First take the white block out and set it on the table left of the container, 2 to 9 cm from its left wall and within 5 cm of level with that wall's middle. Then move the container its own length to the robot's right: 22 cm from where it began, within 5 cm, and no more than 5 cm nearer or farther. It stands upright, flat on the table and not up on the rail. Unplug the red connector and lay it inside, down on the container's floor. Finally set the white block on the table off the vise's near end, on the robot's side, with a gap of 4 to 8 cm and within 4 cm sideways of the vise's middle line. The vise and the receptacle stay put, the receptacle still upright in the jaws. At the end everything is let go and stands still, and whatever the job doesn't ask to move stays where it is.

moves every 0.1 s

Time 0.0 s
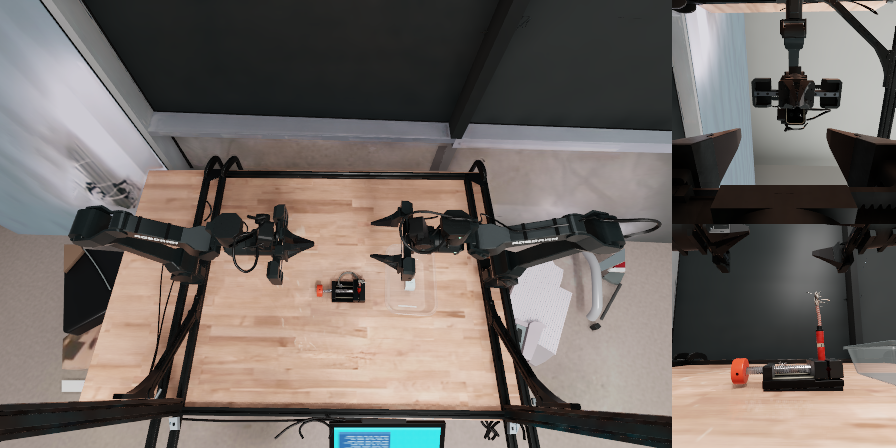C565 R520689329401511506494502400080

R507509499500500494500
R513519498499500487500
R517524497499500483495
R517525497499500483495
R517524497499500484494
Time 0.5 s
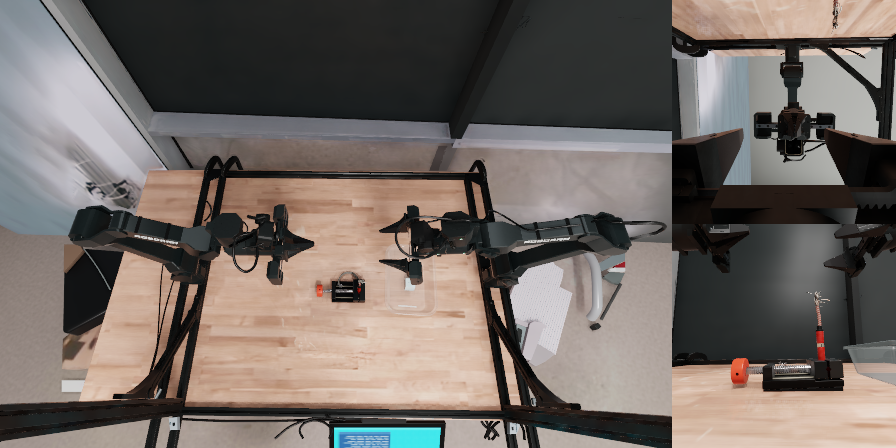C565 R527698328406533506495502400075

R517525497499500483500
R518524497499501483495
R518524497499501483500
R518524497499500483495
R518524497499500484500
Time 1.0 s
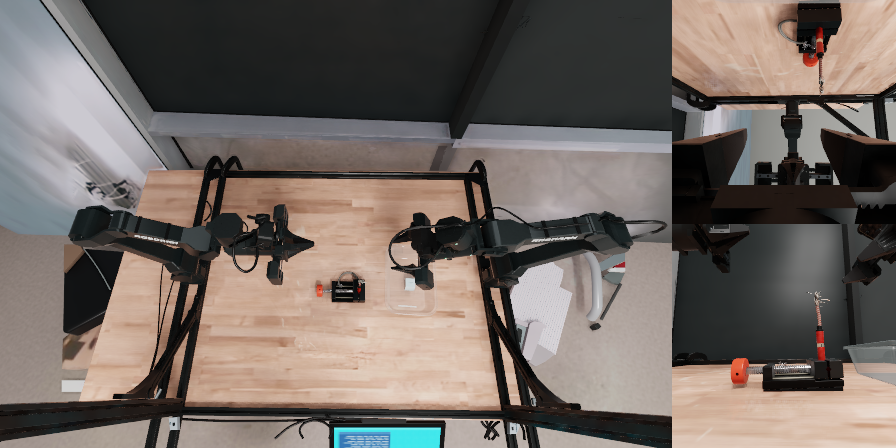C565 R536709327418557506494503400069

R518524497499500484500
R518525497499500483500
R518524497499500483495
R518525497499500483495
R518525497499500483494
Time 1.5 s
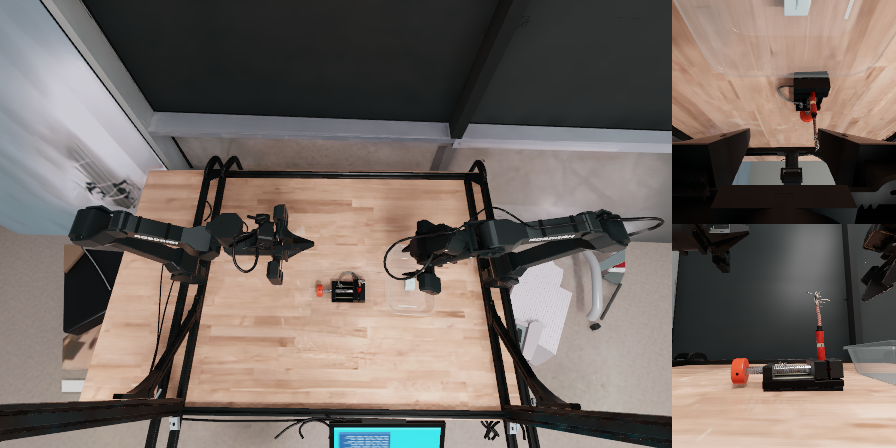C565 R546722326439579506495503400062

R518524497499501483500
R511514498499501490500
R509512498499500491500
R510514498499500490500
R512515498499500489500
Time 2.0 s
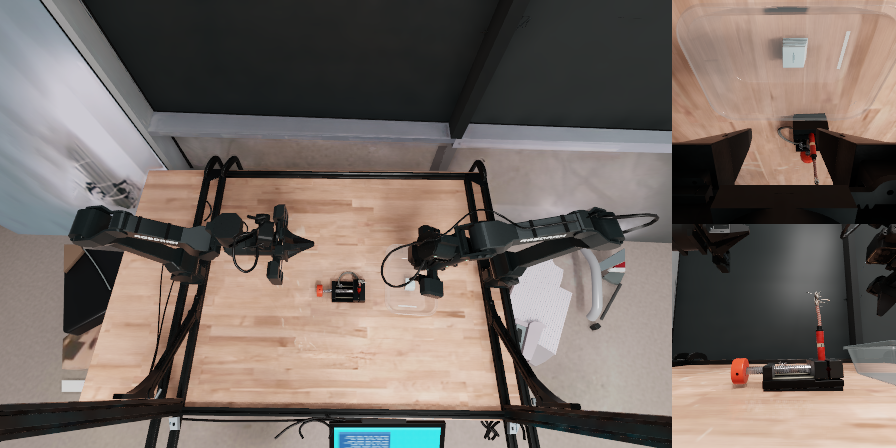C565 R552730325457590505495503400060

R507509499499500494500
R505507499500500495494
R506508499500500495494
R506508499500500495500
R505507499499500495500
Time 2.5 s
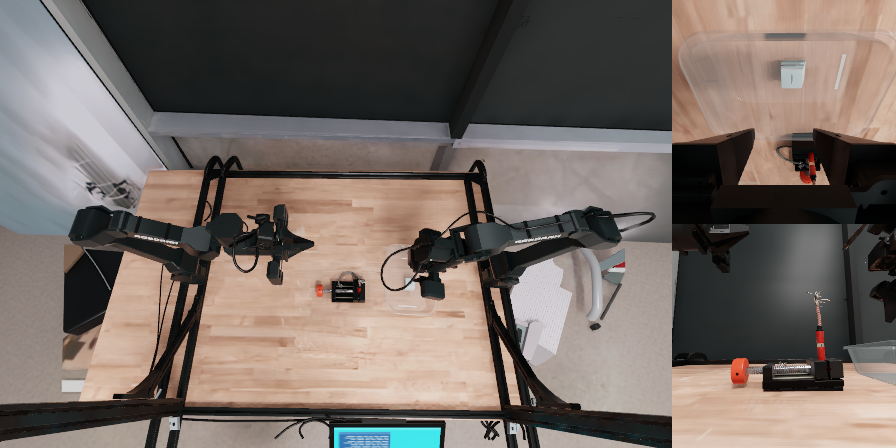C565 R555734324465593505495503400054

R505506499499500496500
R504505499500500496500
R504506499500500496500
R504505499500500496500
R503503499
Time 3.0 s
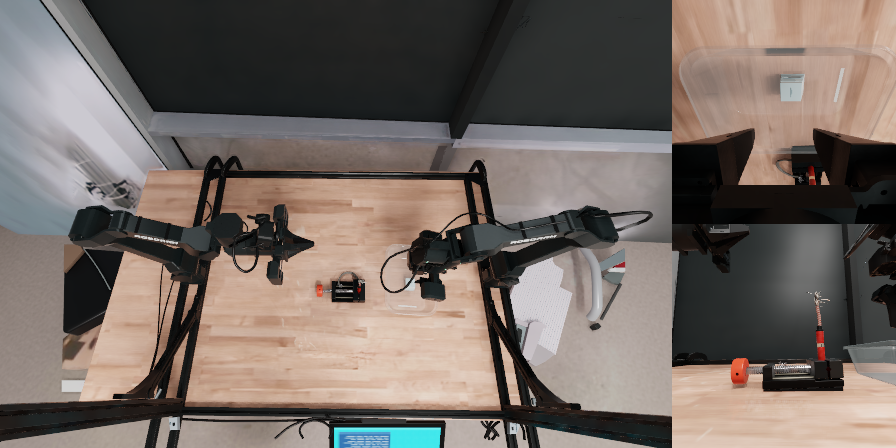C565 R557736324470595504495503400054

hold
hold
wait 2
R498511497499500493500
R495523495498500485500
R495529494498500483500
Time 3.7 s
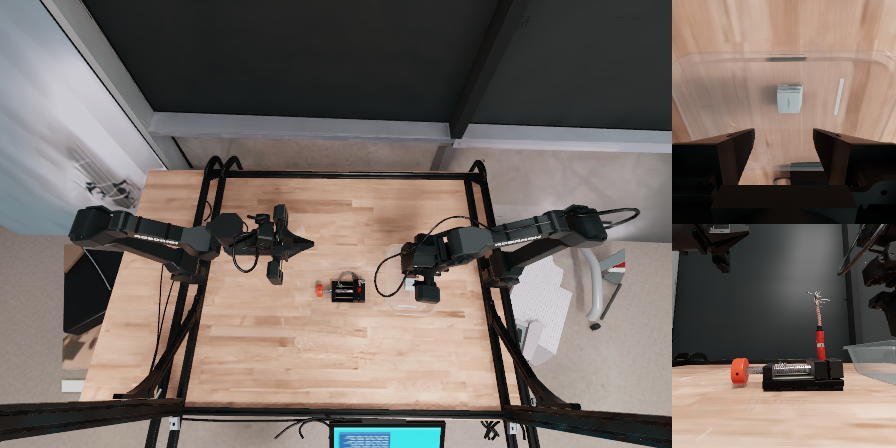C565 R556742323483598504495503400054

R496529494498500485500
R497529497499500491500
R498528498500499496500
R500524499500500499493
R500519500500500500493
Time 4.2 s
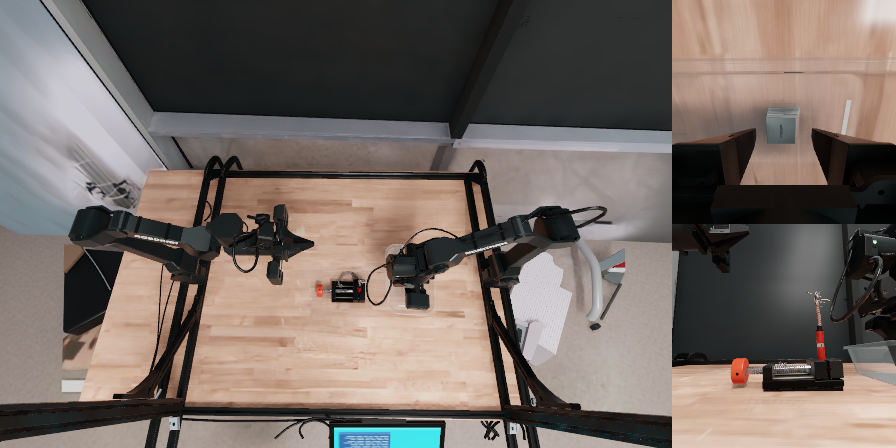C565 R555755321494600503496502400050

R500510500500500500460
R500503500500500499460
R500500500500500500465
R500500500500500500471
R501500500500500500471
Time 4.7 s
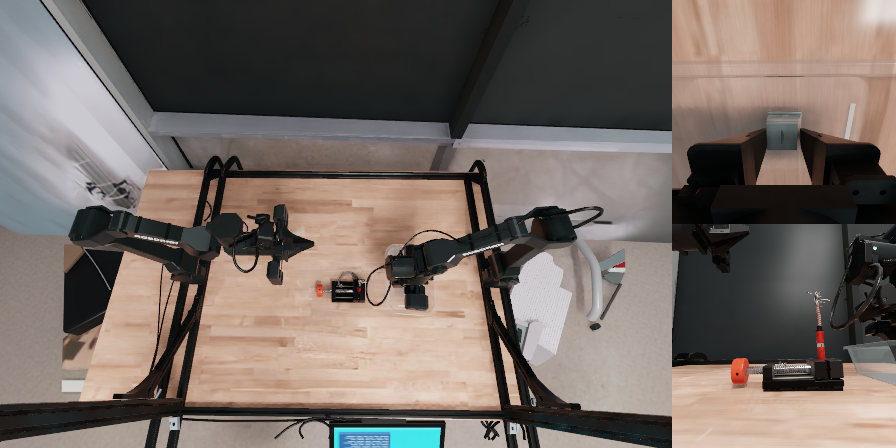C565 R555757321494600503496502400029

R501500500500500500471
R500489497
R500478494
R498468482
R499465472
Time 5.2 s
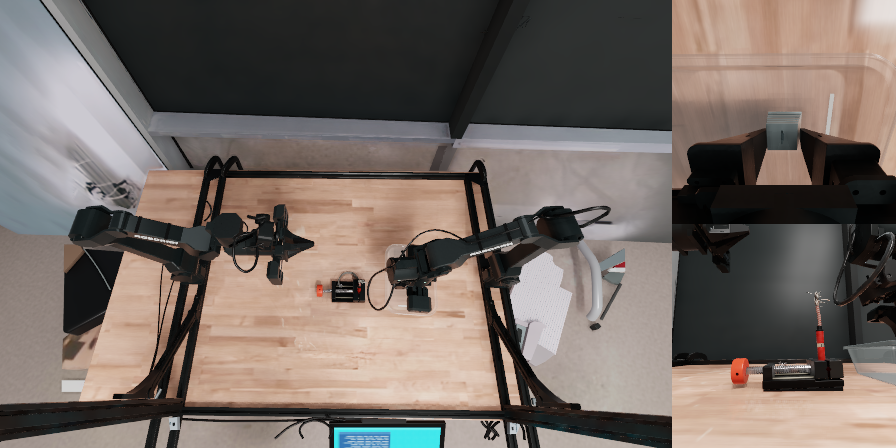C565 R555748316495600503496502400029

R498465469
R499468471
R499482483
R500494495
hold
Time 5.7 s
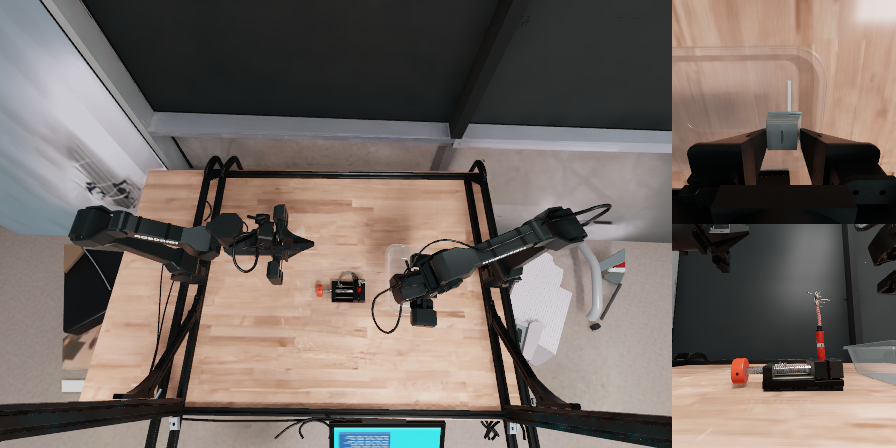C565 R554738307494600503496502400029

hold
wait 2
R499501489
R499500478499499500490
R499500471
R498500471
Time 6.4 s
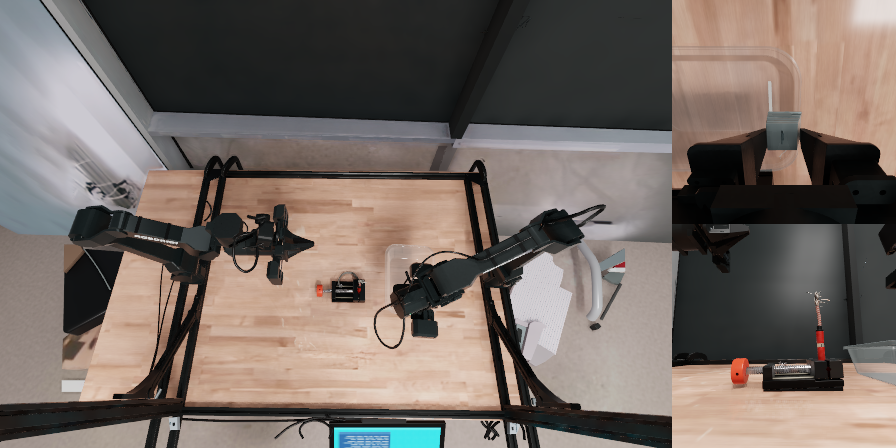C565 R554738299494600502497502400029

R497500470
R497501471500499500490
R498505472
R499509474
R498515477
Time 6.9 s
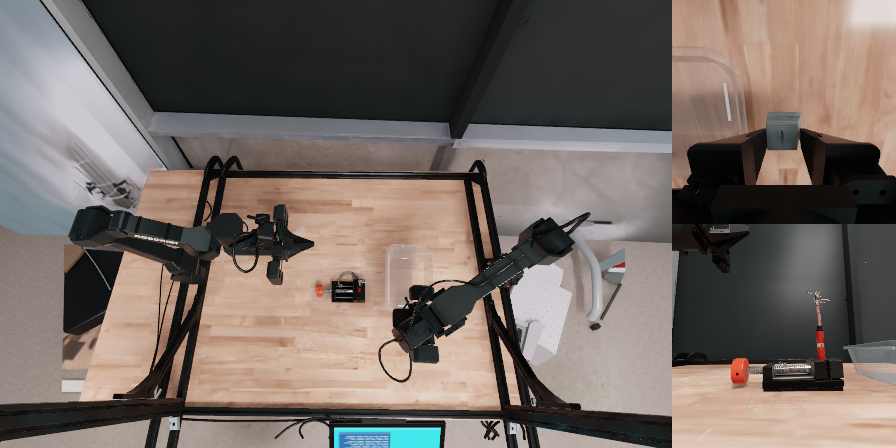C565 R553741285495600503498502400029

R498520481
R499523488
R499521493499500499490
R500518496
R500509497
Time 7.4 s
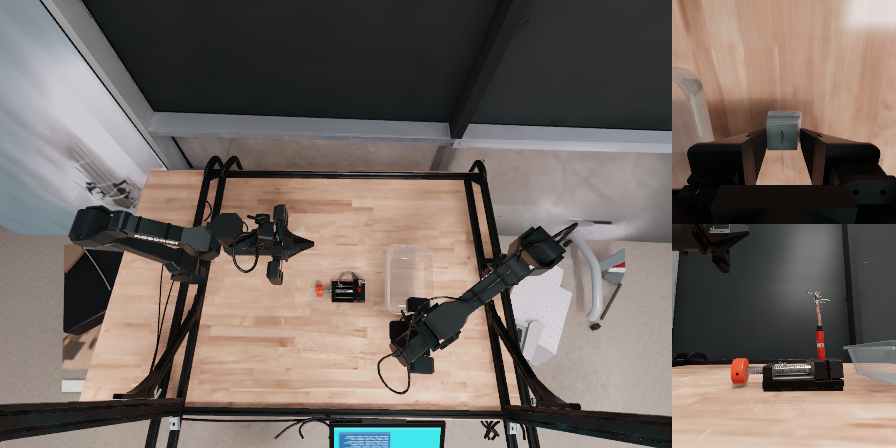C565 R553751281495600502498502400029

R500508499
R499508500
R500509500
R500507500
R500507500
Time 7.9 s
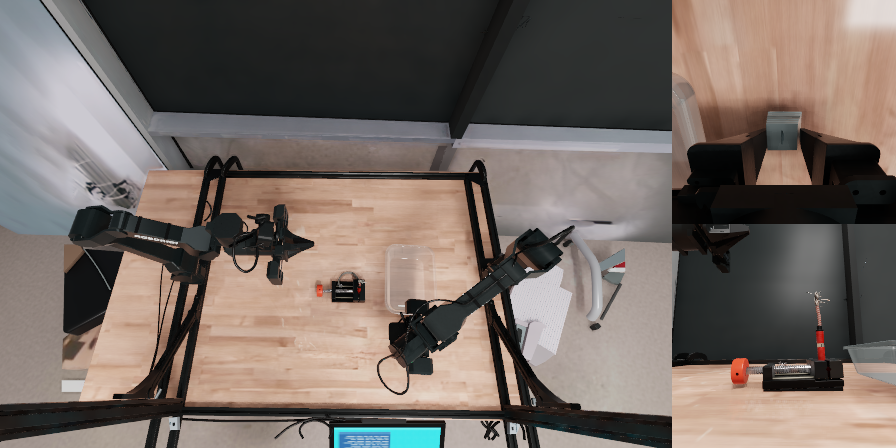C565 R553755280495600502498502400029

R500506500
R500506499
R500505499
R500503500500500500520
R500502500500500500520
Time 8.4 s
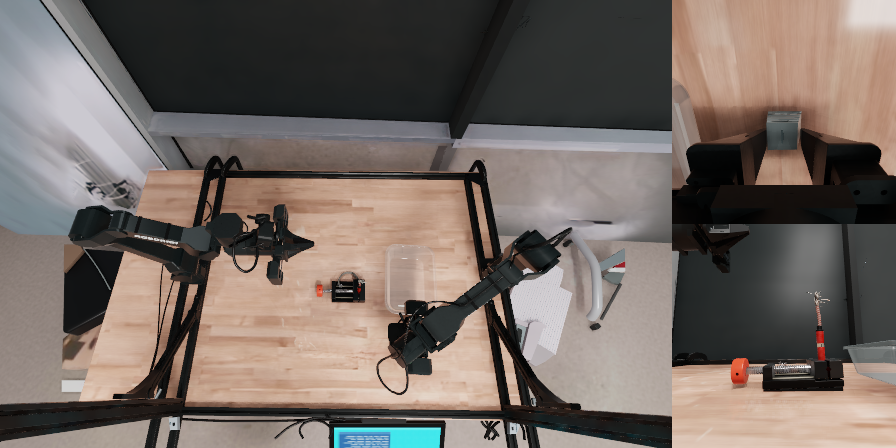C565 R553757280495600502498502400038

R500501500500500500517
hold
hold
hold
R500488500
R501475501
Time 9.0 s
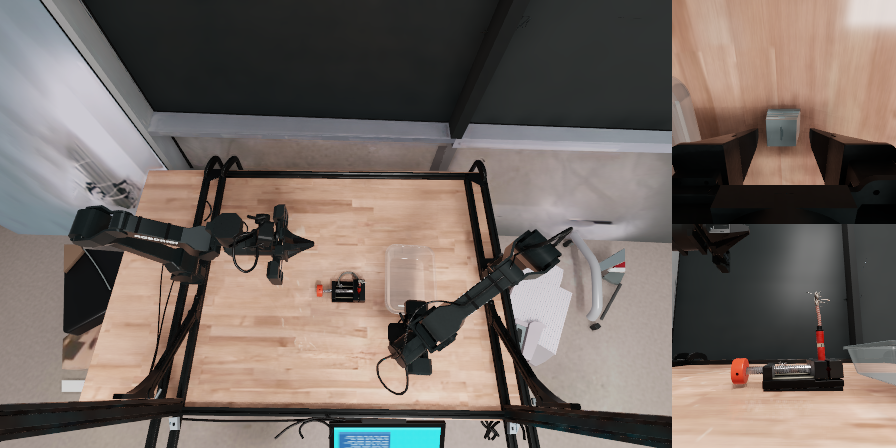C565 R553756280495600502498502400047

R500467508506500499500
R501466517512501497500
R501472523516501496495
R501480524516501495495
R501485524516501495494
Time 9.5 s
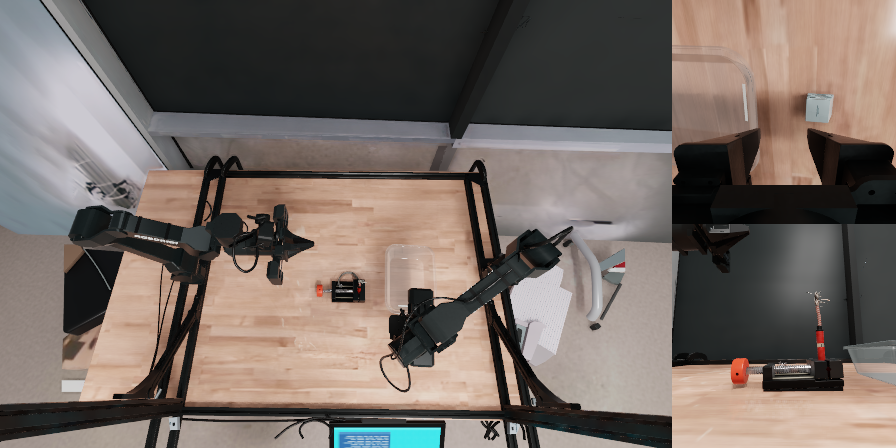C565 R553741289501597524498524403043

R501485523516501495500
R501491514510500497500
R499497505503500500500
hold
hold
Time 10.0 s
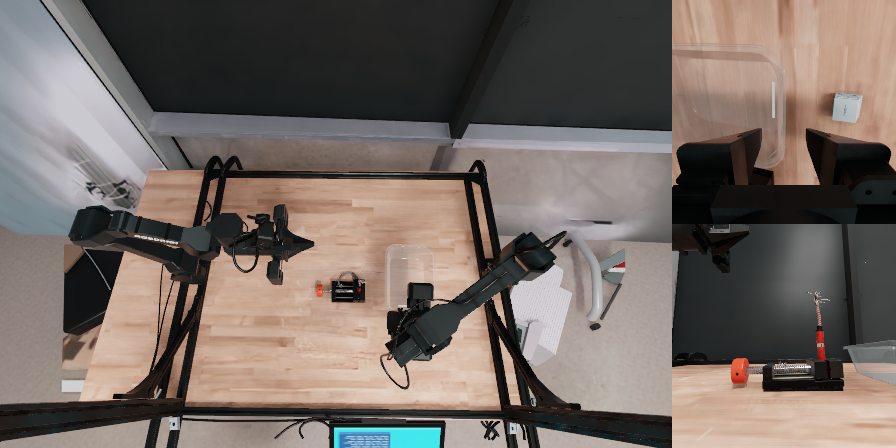C565 R553738294504594535499535406040

hold
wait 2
R501508503
R501517506
R500522508500500499492
R499520507500500500492
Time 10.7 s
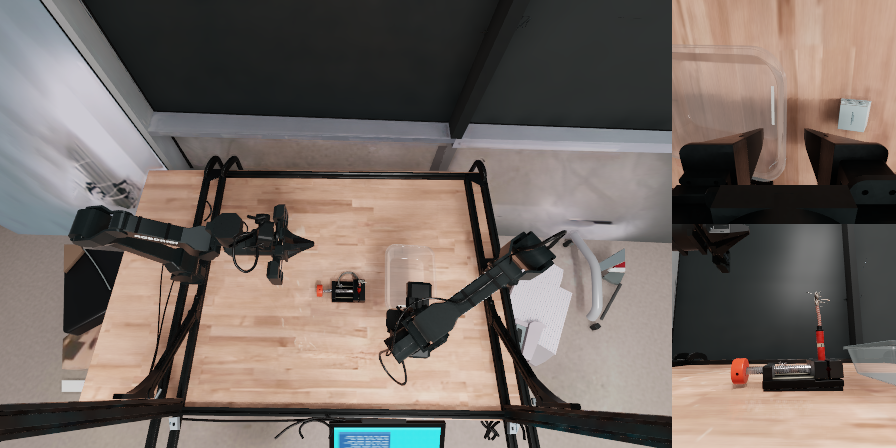C565 R553744296504594534498534406035

R500513505501500500495
R500511504500500500493
R500511504500500500493
R501510505
R500505501500500500473
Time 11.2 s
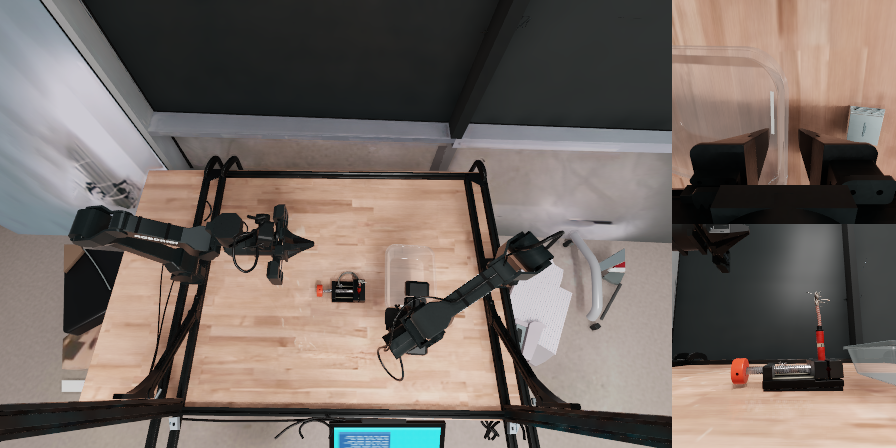C565 R553749298504594534498534406026

R500501501500500500474
R500500500500500500486
R500500500500500500493
R500500500500500500493
R500500500500500500493
R500491500
R500482500
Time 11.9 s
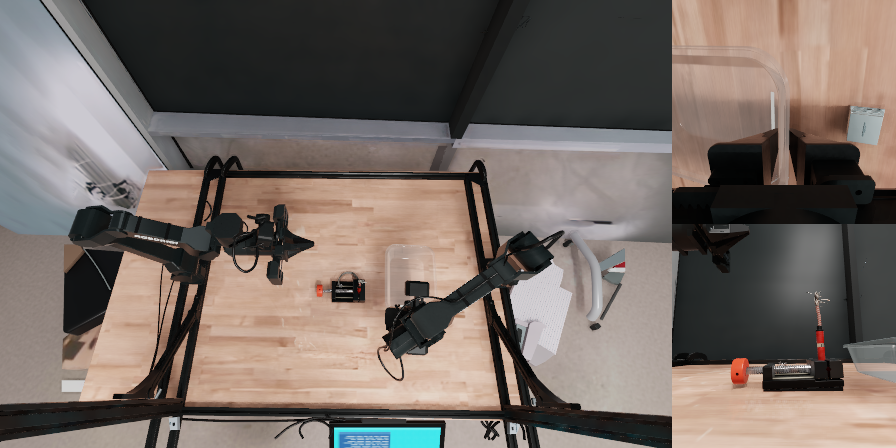C565 R553748298504594534498535406008

R499486500
R500495500
hold
hold
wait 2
R500500512
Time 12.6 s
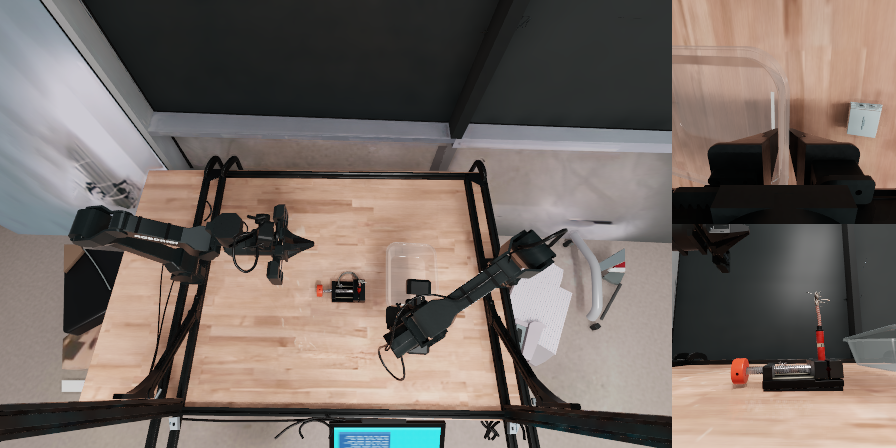C565 R554745299504594534498535406008

R500500523
R500500529
R500500529
R501500529501500500493
R501500529
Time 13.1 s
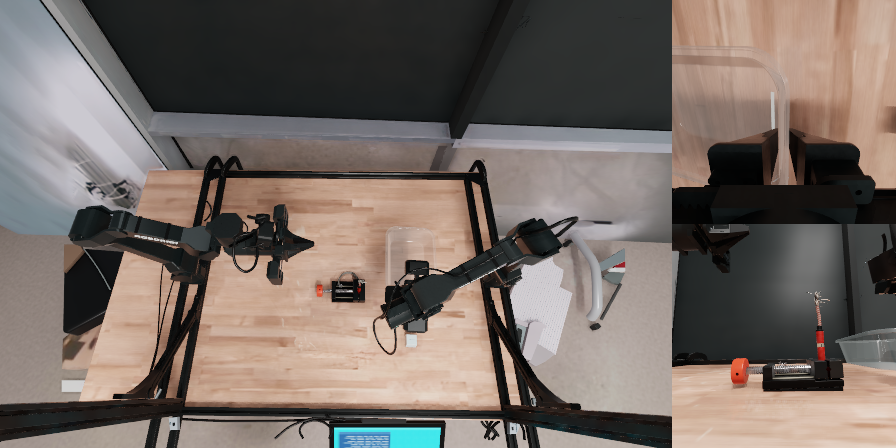C565 R554745313505594535498535406008

R500500529
R500500529
R500500529
R501500529
R500500529
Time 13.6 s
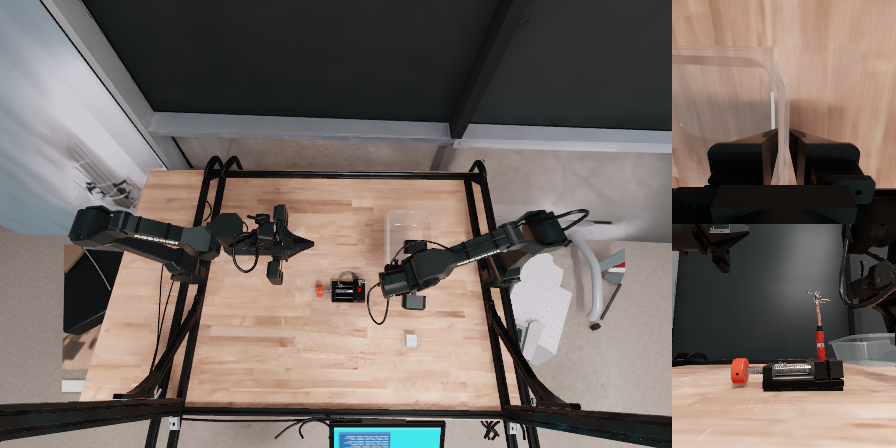C565 R554745327505594534498535406008

R500500529
R500500529501500500493
R501500530
R501500530
R500500529
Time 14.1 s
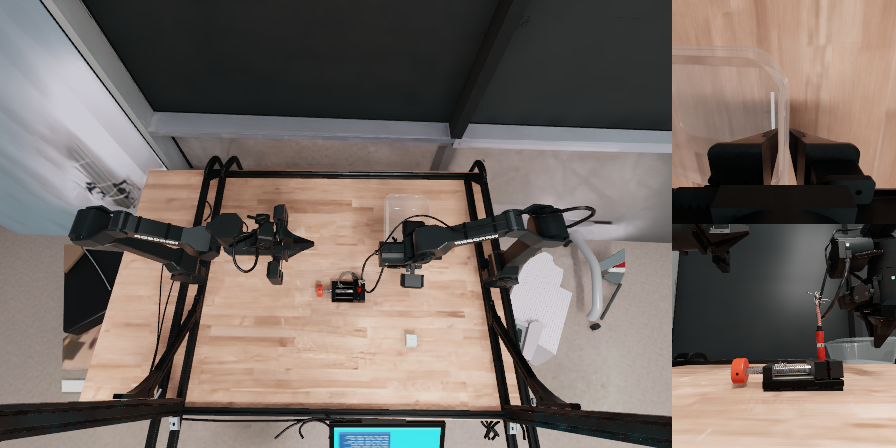C565 R554745342505594535498535406008

R500500517
R500500515
R501500516
R501500518
R500500511
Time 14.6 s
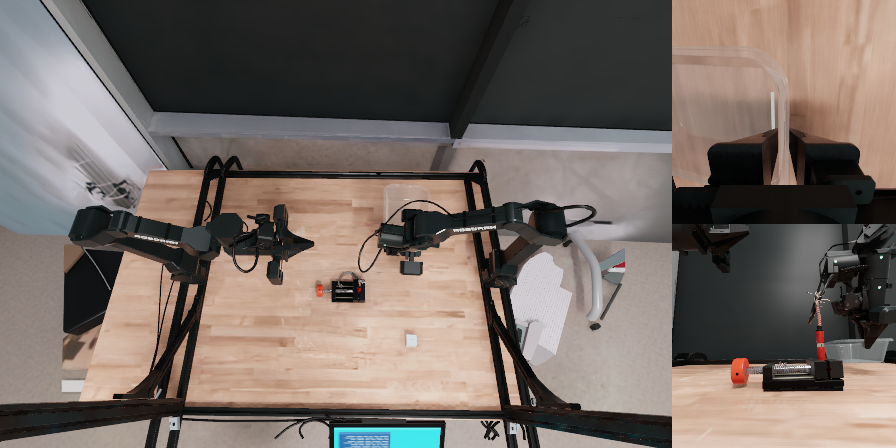C565 R554745351505594535499535406008

R500503507
R499506505501500501493
R500507504
R500506504
R500505503
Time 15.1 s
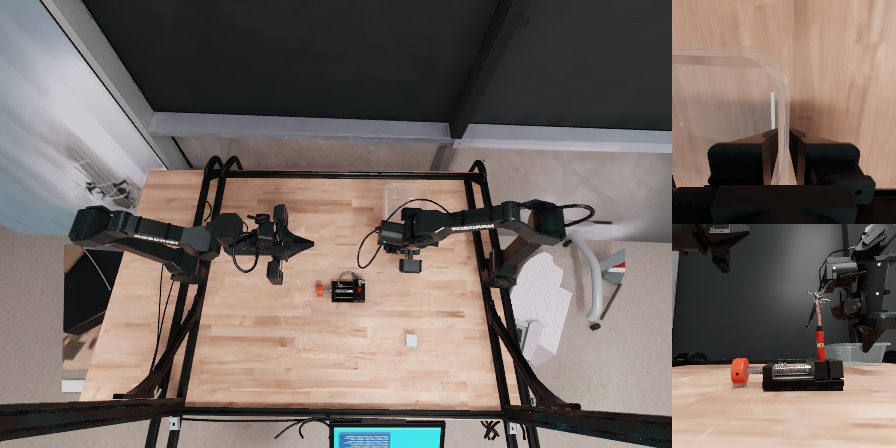C565 R554747353504593535498535406008

R500505503
R500505503
R500504503
R500502502500500500525
R499501500500500500525
